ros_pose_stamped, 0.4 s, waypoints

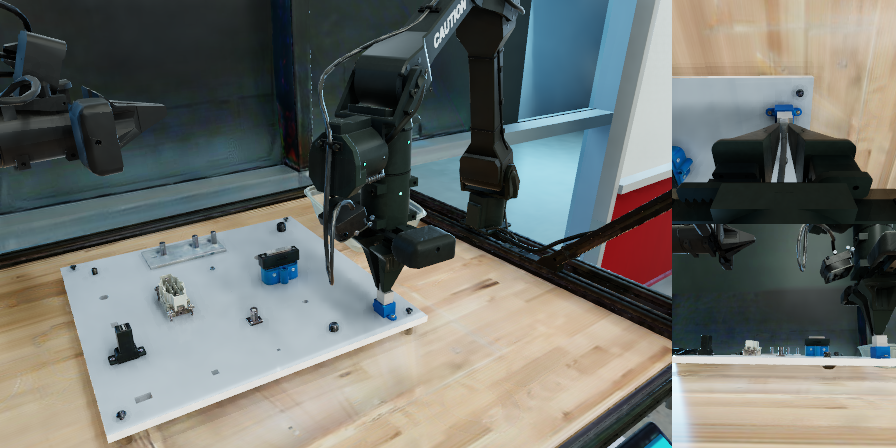R 325 117 75, 1 4 -100, 5 100 4, 8. Camera 699 557 402, -52 -76 -40, -83 56 0
pose: {position: {x: 0.3247, y: 0.1167, z: 0.0753}, orientation: {x: 0.026, y: 0.999, z: 0.019, w: 0.004}}
gripper: {position: 0.0081}

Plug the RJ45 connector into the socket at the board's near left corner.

pose: {position: {x: 0.3249, y: 0.1167, z: 0.0749}, orientation: {x: 0.025, y: 1.000, z: 0.018, w: 0.002}}
gripper: {position: 0.0334}
